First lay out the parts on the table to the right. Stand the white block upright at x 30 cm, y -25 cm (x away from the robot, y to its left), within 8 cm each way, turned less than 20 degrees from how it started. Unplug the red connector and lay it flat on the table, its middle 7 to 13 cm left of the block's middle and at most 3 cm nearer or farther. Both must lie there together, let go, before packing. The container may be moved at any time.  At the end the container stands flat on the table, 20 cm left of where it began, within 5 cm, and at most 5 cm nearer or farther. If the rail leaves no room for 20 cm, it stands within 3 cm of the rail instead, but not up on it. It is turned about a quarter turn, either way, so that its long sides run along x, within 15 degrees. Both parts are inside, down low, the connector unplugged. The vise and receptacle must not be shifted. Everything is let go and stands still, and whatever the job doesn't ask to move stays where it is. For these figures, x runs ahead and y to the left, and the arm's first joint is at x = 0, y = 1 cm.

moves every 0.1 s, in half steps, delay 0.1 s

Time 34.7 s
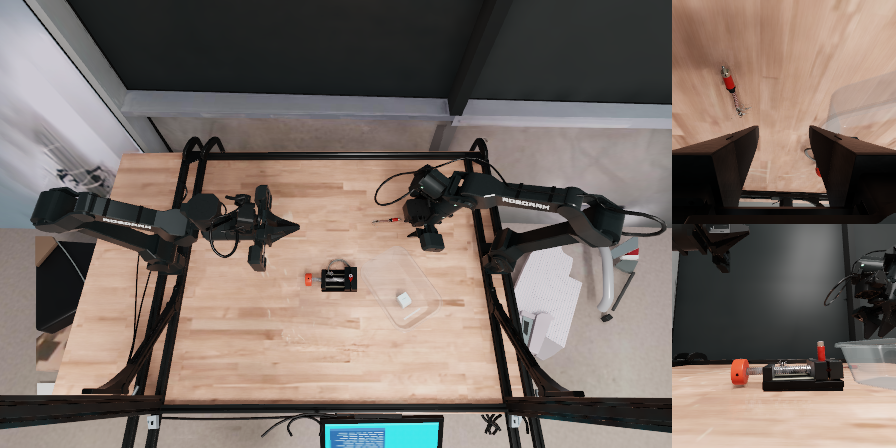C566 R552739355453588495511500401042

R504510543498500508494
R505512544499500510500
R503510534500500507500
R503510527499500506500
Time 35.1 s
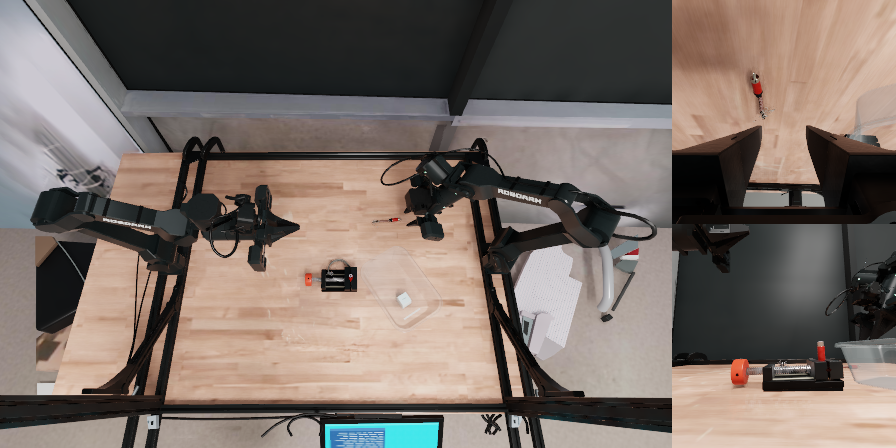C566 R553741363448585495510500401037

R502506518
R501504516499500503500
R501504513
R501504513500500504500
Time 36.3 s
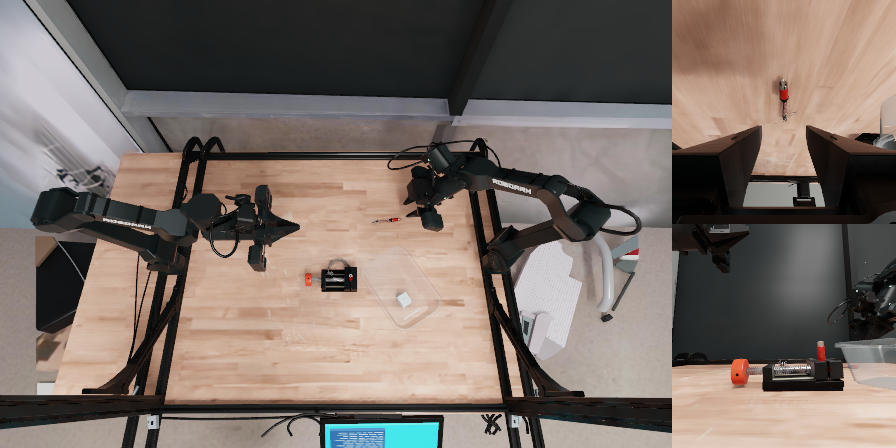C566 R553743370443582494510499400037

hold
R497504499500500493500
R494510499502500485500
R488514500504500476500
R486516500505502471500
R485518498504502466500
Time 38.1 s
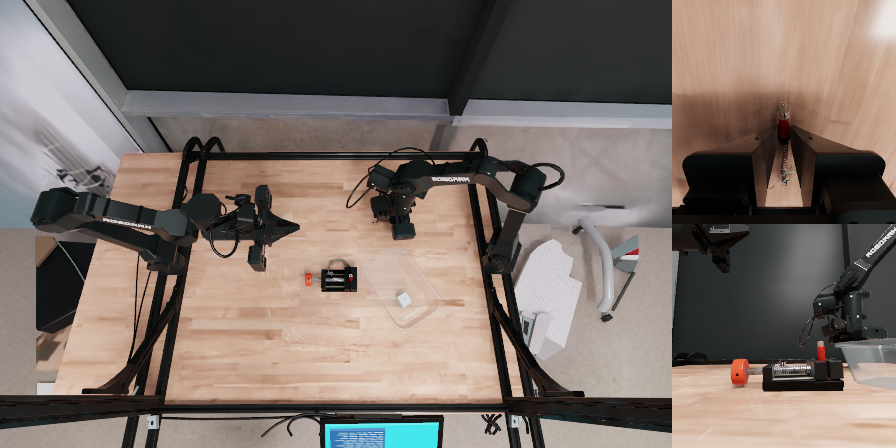C566 R546758369494600499510500401011

R500500500500500500491
R500482500
R500462500
R500440500
R500430500
R500440500
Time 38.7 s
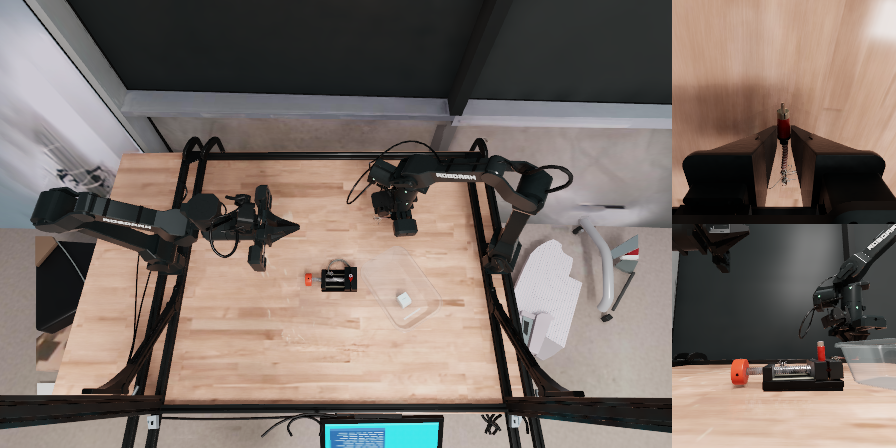C566 R547748369494600499510500401011

R500456500
R500478500
R500494500
hold
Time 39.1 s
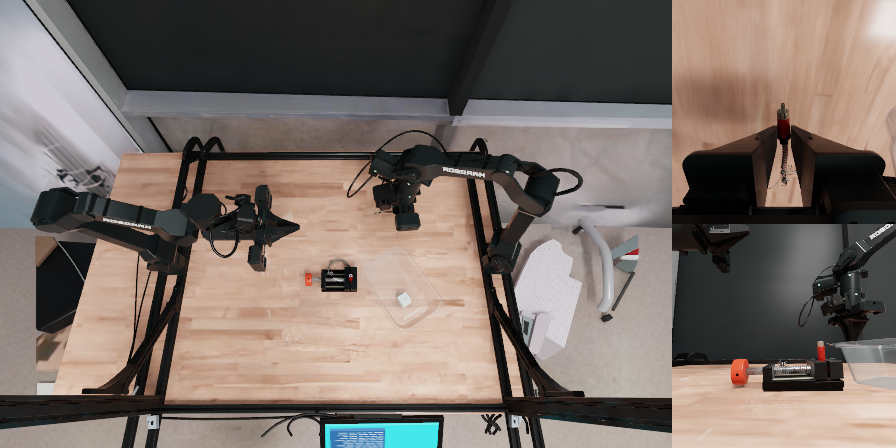C566 R547743369494600499510500401011

hold
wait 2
R500496478
R499490458
R499486436
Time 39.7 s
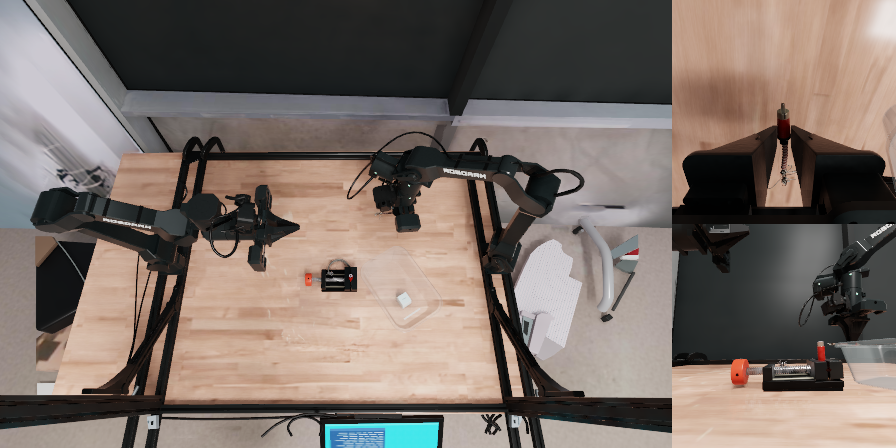C566 R546742367494600499511500401011

R500486429498498501491
R500486429
R500490429500490500491
R500492426500482500491
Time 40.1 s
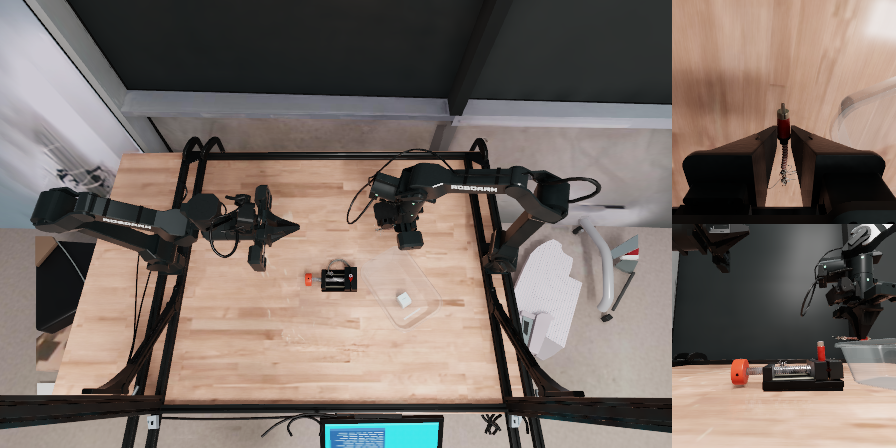C566 R546739351493600499513500401011

R500494429500478500491
R500498429500474500491
R499500427500468500491
R501500450500476500491
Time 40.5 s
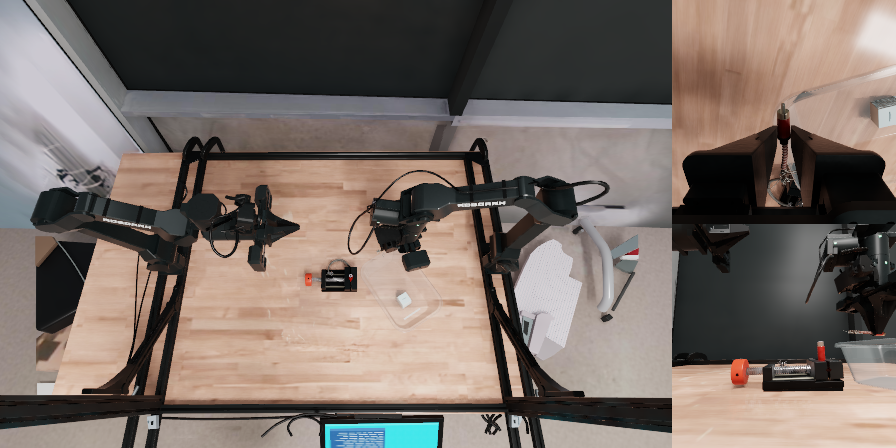C566 R546739339494600498528500404011

R500508452500476500491
R498518442500470500491
R499514453500476500491
R501530471500486500491
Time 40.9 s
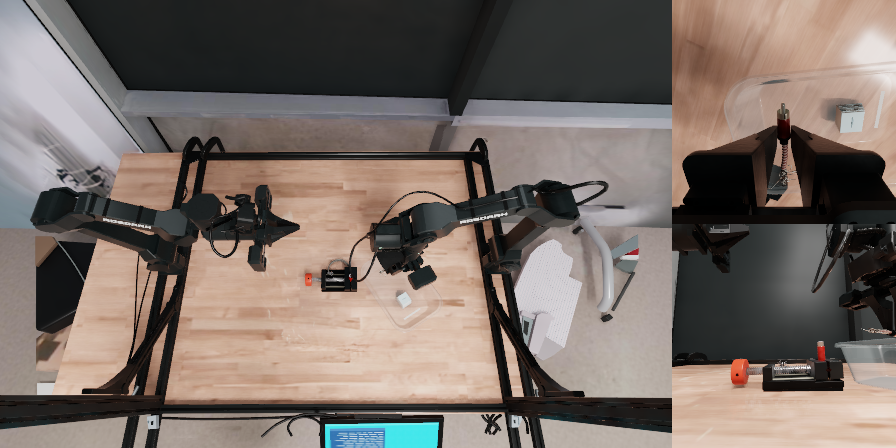C566 R546741328494600497546500411011

R499544477500490500491
R499540479500492500491
R499532491
R499530498
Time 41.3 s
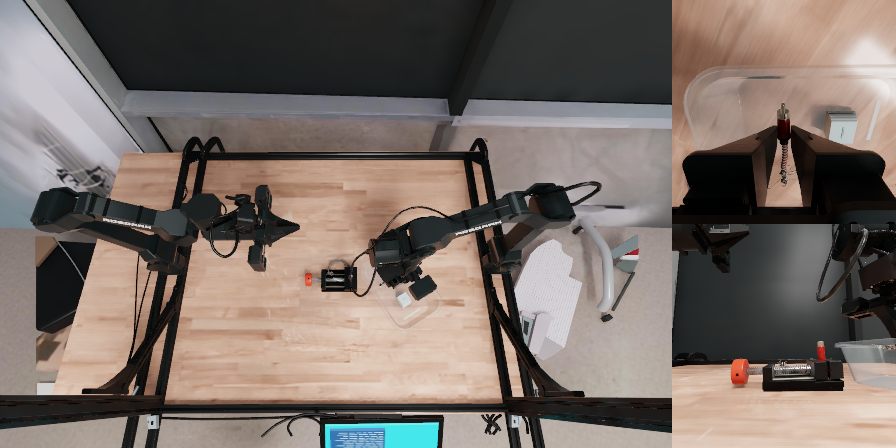C566 R546748324494600496552500414011

R501530497
R499524498
R499512498
R499510498
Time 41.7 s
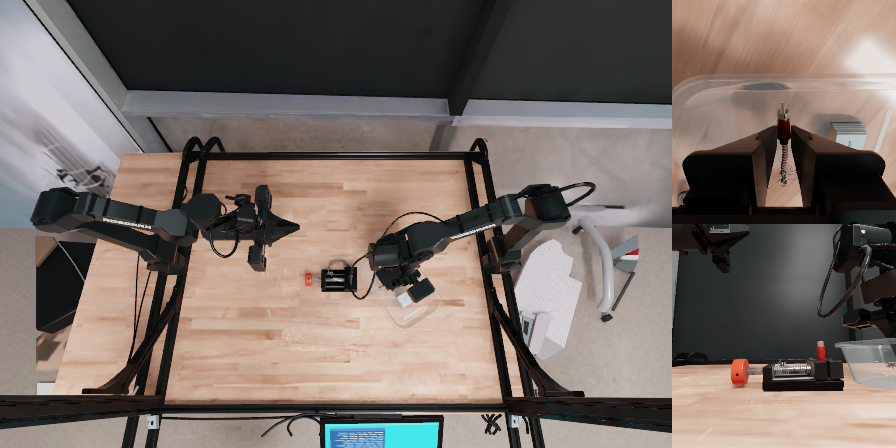C566 R546753323494600496552500414011

R499510498
R500512500
R500512500
R502514499
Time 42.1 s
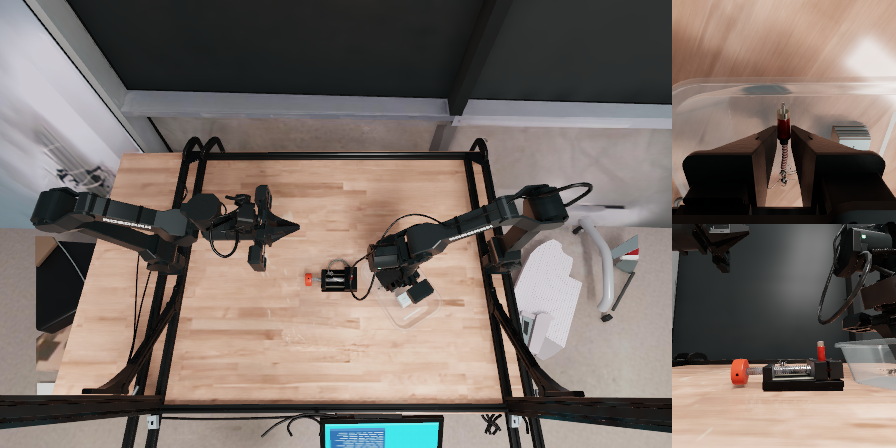C566 R546755323494600496552500414011

R499514498
R500508500
hold
hold
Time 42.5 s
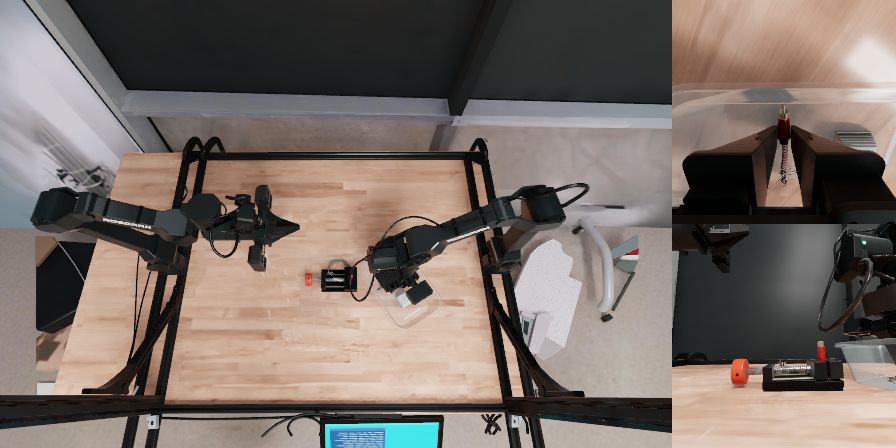C566 R546757323494600496552499414011

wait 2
R500500500500500500517
R500500500500500500517
R500500500500500500513
hold
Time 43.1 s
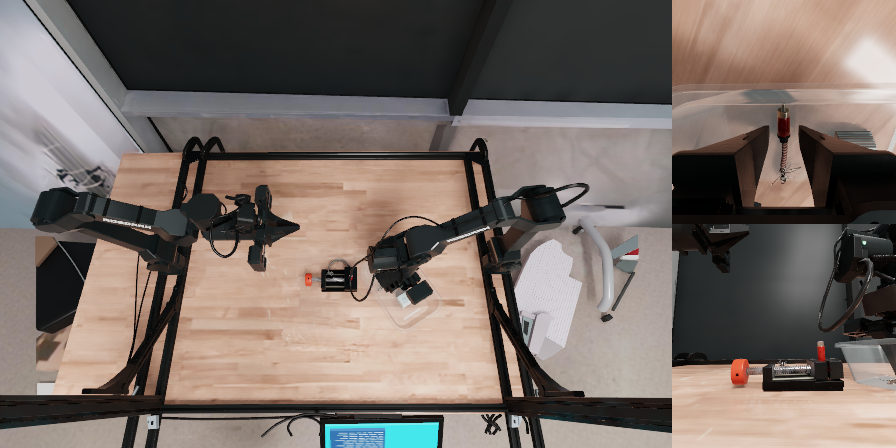C566 R546757323494600496552499414025

hold
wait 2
R500474500
R502450499
R493418507496500498500
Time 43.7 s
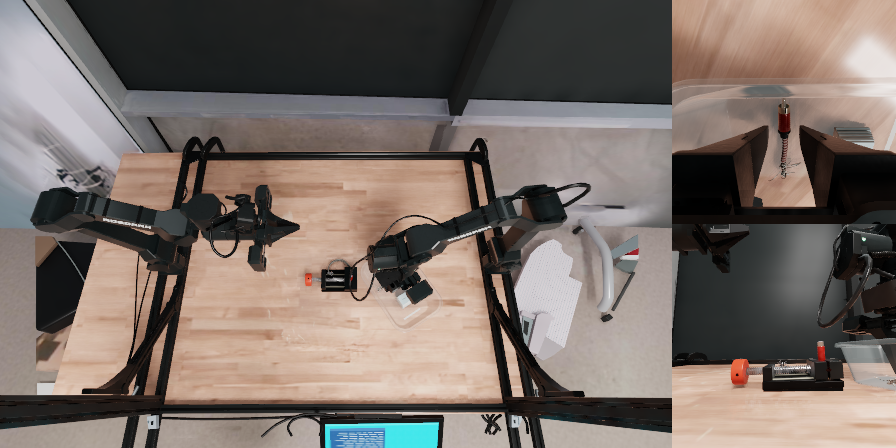C566 R546754323494600496552499414025

R489400516491500494500
R471428533480500491505
R461468539474498488505
R465492534476498489500
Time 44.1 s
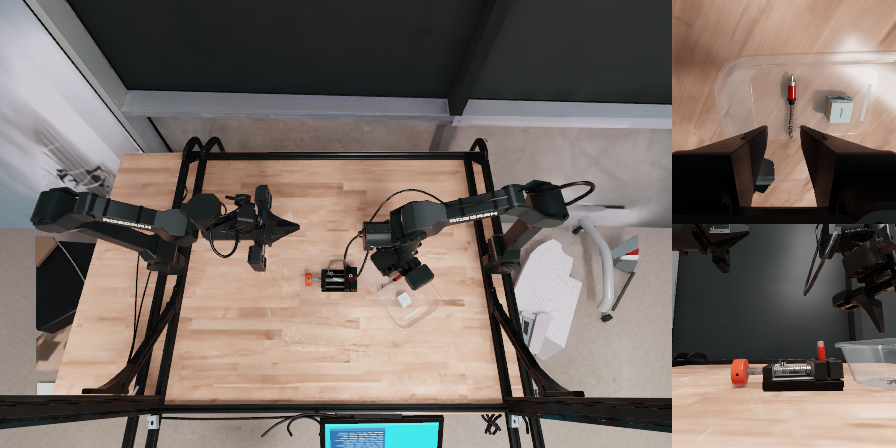C566 R542739328500599487551489415028

R472496527482498490500
R476500522483500492500
R478500521486500493500
R483500518490500495500
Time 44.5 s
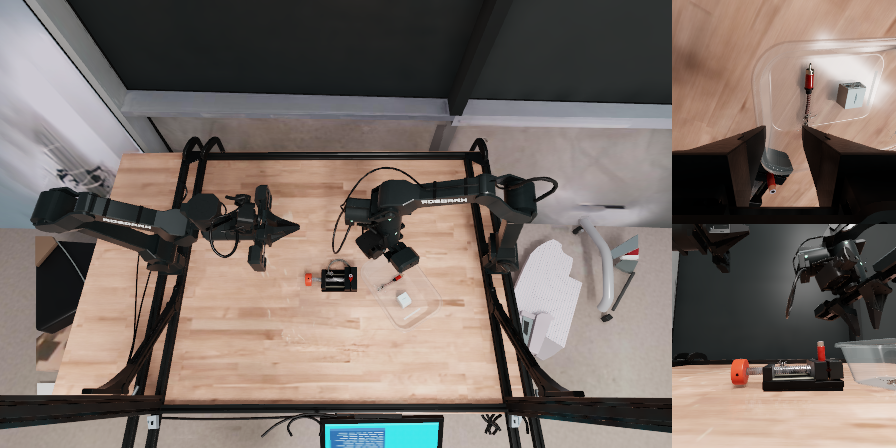C566 R536739333506596474549474417030

R485500514491500497500
R490500511493500497500
R493500507495500496505
R493500507495500496505
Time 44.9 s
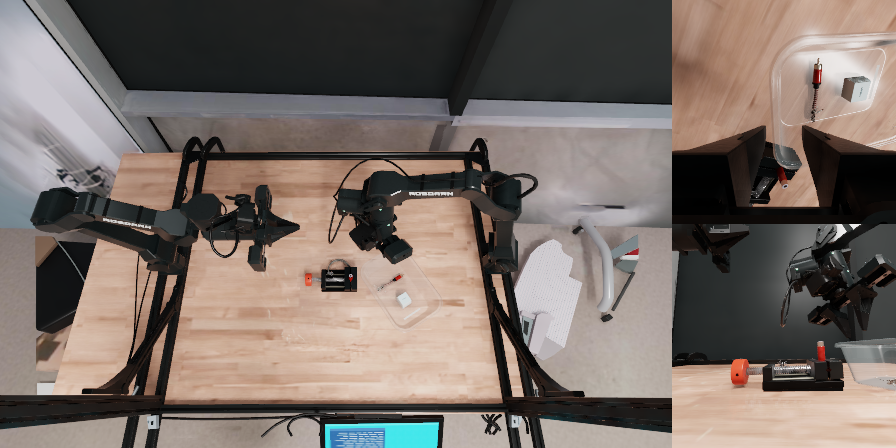C566 R534739336509594468549468419031

R491498508493500497500
R489500509494500499500
R491500508494500499500
R495500503
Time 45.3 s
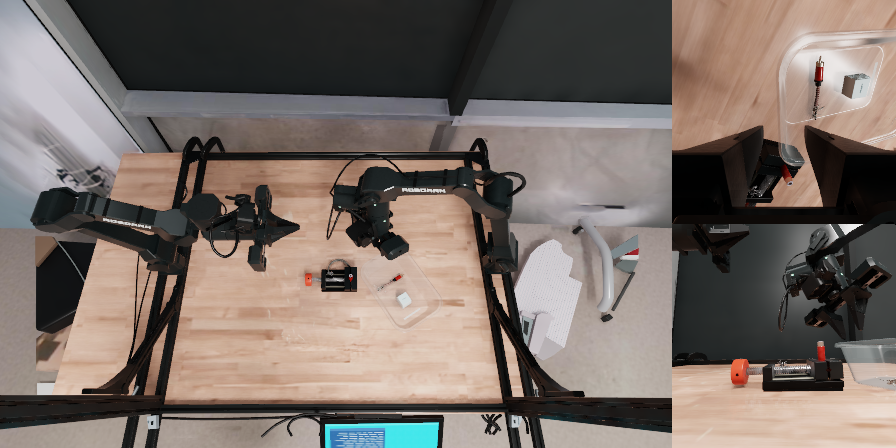C566 R532739338511593465548464420034

hold
hold
hold
hold
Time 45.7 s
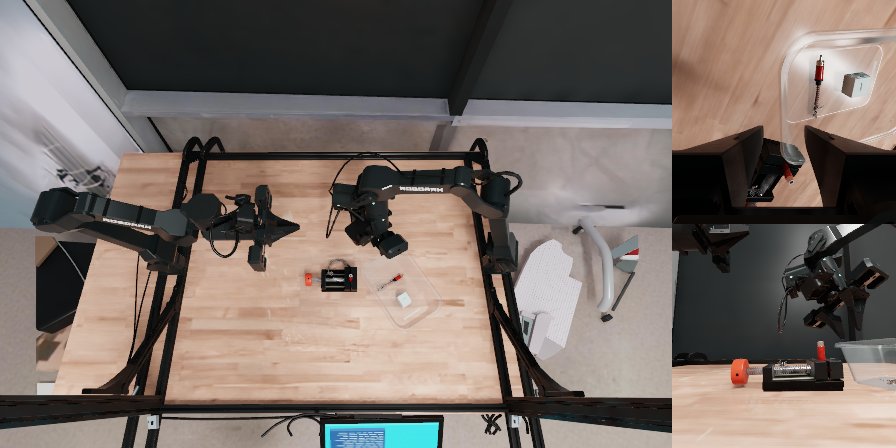C566 R532739338511592463548463420034

hold
R501514494
R502530489
R505542485
R504544483
R502528489
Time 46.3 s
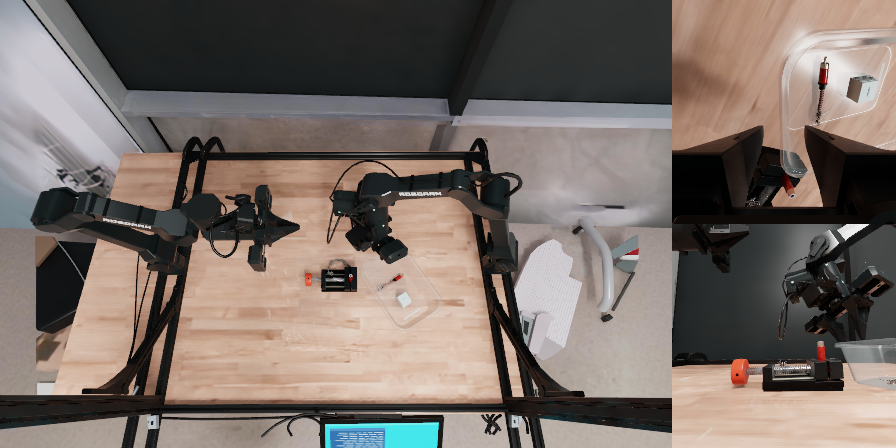C566 R532745336511592464548463421034

R503522491
R503522491
R505518492
R499506498500500500466
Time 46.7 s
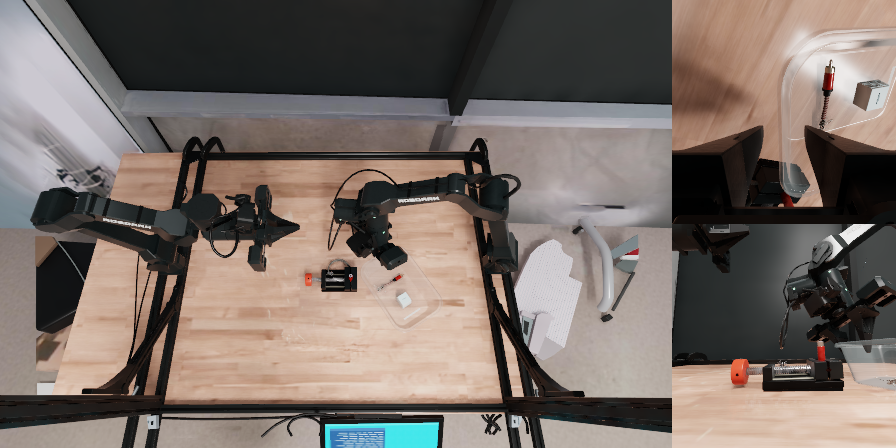C566 R533750334511592464548463421034

R500500500500500500466
R500500500500500500478
R500502500500500500494
R502500499499500498494
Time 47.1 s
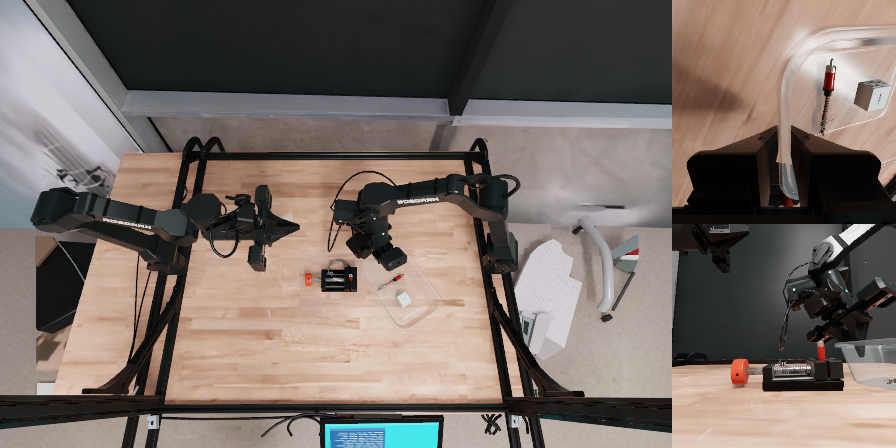C566 R533750333511592463548463420007

R502500499500500500494
R501486502
R501472502
R500468500
R502472499
R502486499
